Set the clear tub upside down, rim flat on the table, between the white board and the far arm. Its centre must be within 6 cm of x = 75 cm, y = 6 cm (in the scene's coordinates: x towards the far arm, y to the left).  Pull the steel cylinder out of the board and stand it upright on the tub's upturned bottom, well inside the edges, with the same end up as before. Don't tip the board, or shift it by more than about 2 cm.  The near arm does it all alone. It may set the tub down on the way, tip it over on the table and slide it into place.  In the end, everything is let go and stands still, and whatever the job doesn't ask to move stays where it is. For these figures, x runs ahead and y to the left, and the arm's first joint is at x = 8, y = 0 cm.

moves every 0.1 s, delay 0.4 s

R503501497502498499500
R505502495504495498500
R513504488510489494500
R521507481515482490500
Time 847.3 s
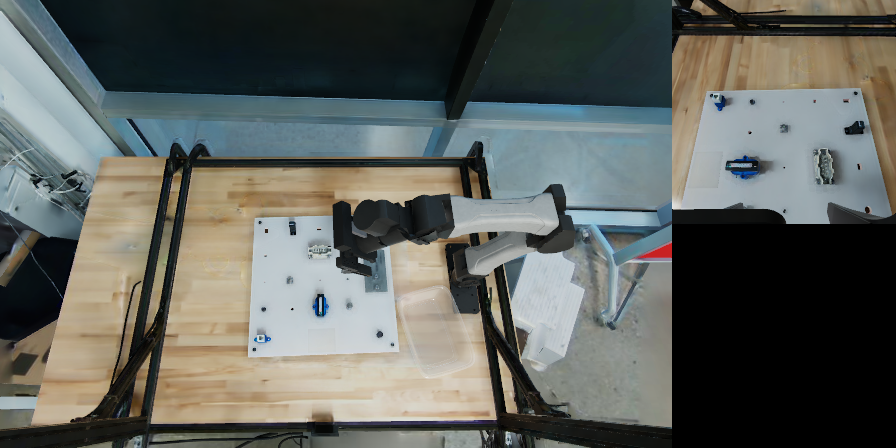C566 R506718320429570497497501600073

R530512475520476486494
R537520477523473481494
R541526480525472478493
R541529482526471477500
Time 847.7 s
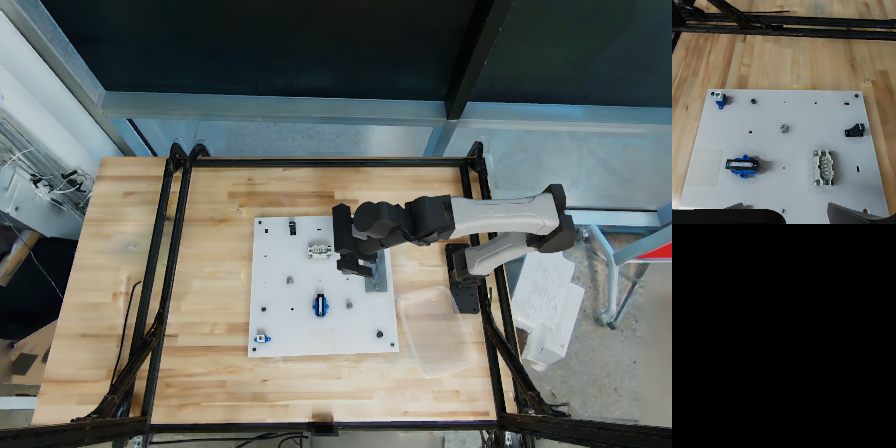C566 R507717318429570496492497600073

R541532483525470476495
R541533484525469476500
R541532485524469476495
R540529485523468476500
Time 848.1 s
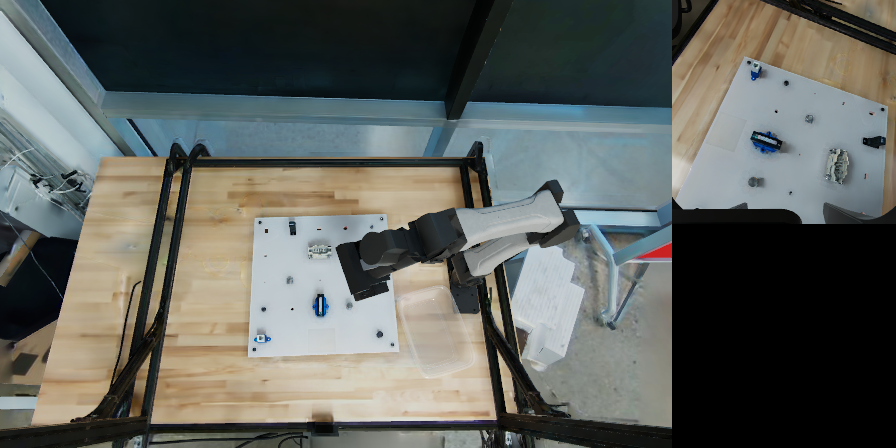C566 R514718308437577491464482591064

R539528485521467476494
R539528485520467476500
R539529486518466476495
R539529485517465476500
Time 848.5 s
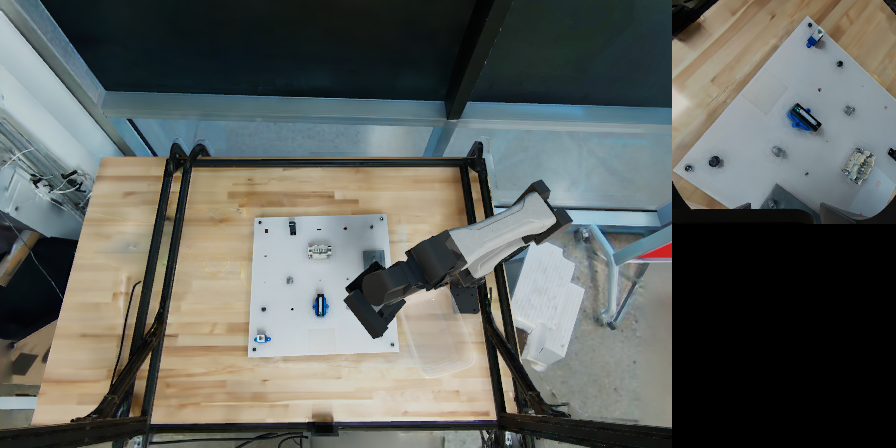C566 R523725299455589490434474571058

R538530485514466475500
R538530484512466474500
R538531484510468473494
R537530484509468474494
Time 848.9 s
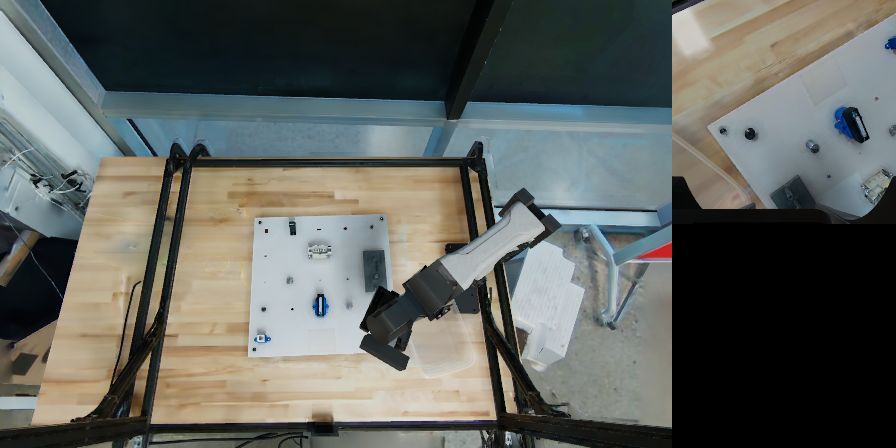C566 R531731292473596494412478541052

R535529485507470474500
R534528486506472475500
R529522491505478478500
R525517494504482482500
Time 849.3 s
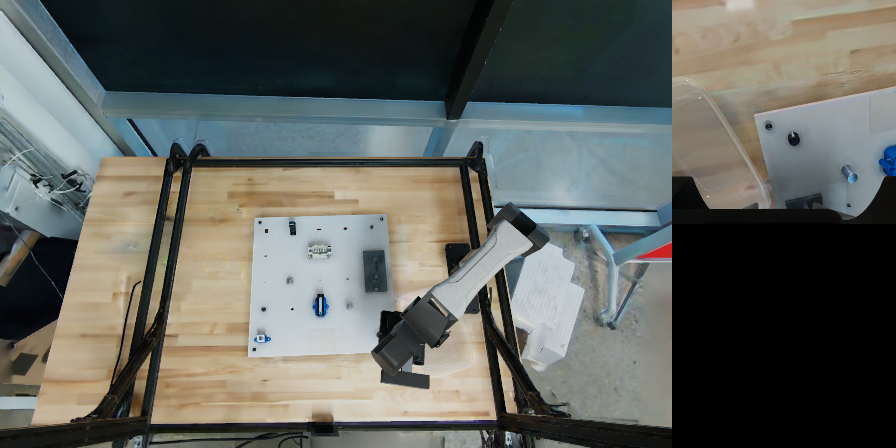C566 R538739285493600498401493509045

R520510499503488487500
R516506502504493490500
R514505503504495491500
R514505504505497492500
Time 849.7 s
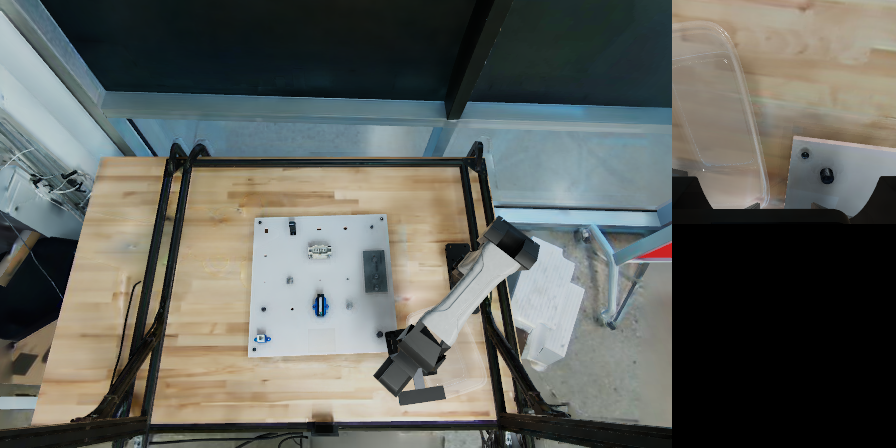C566 R544747280510599502402510484044

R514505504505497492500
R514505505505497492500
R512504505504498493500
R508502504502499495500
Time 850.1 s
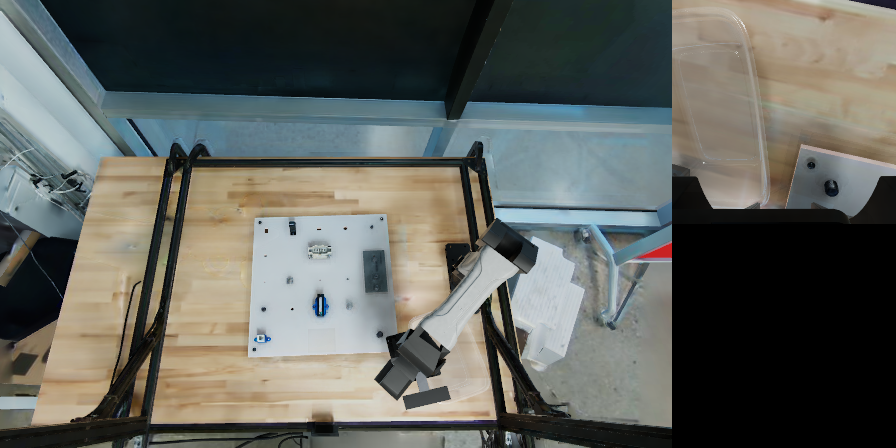C566 R545748279513599502403513478044

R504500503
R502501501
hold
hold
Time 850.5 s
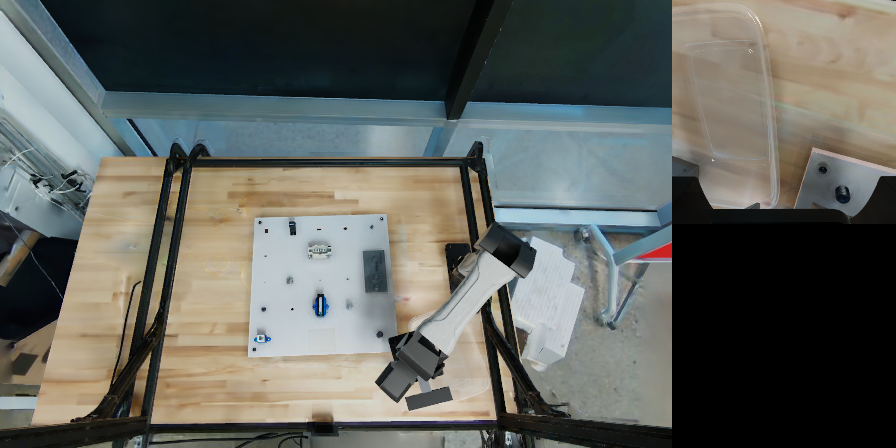C566 R548749279519598505405520477044

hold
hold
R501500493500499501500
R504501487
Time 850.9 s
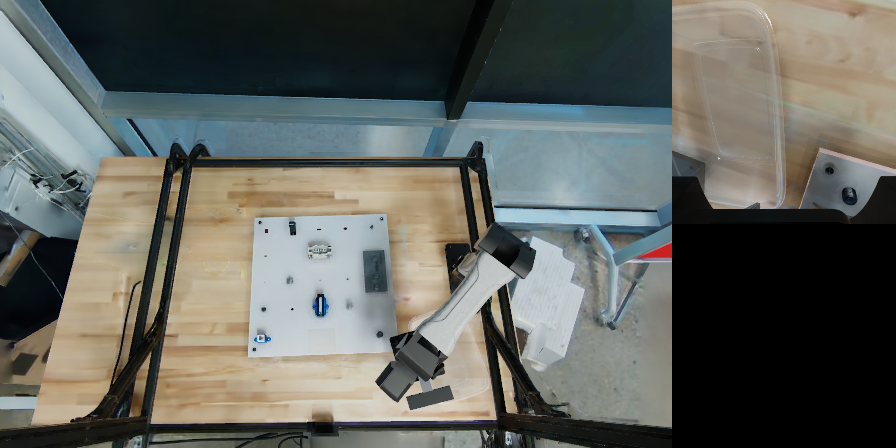C566 R549749280521598506405522476044

R511502474500497501500
R516503464500497501500
R516513469500498499500
R514524479500501496500
R508531491501504495489
R505535495500504495489
R503533497500503496493
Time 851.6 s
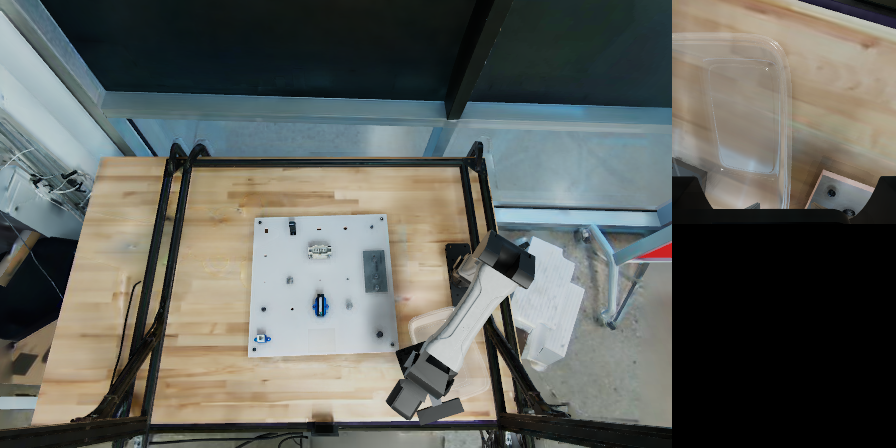C566 R553750272521597509407523470044

R502529498499503497505
R499519496497503499490
R498512497497503501492
R497508497497502501500
